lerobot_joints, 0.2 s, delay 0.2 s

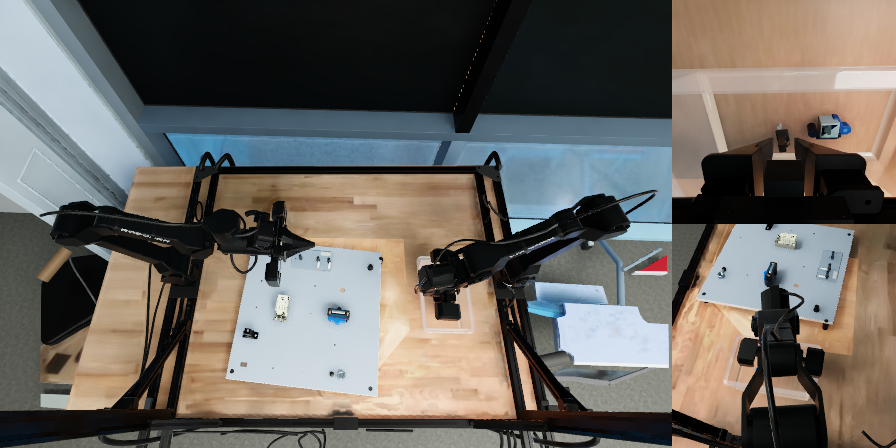R joints 13 74 31 -36 3 14, 208 41 21, 19 -1 -98, 2 100 0, 20. Camera 469 334 1036, 1 -44 -90, -100 -2 -1
{"j1.pos": 13.3, "j2.pos": 74.3, "j3.pos": 31.2, "j4.pos": -36.3, "j5.pos": 2.8, "j6.pos": 14.1, "grip.pos": 25}

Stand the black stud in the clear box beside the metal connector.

{"j1.pos": 13.2, "j2.pos": 70.4, "j3.pos": 36.5, "j4.pos": -45.6, "j5.pos": 2.8, "j6.pos": 14.0, "grip.pos": 25}
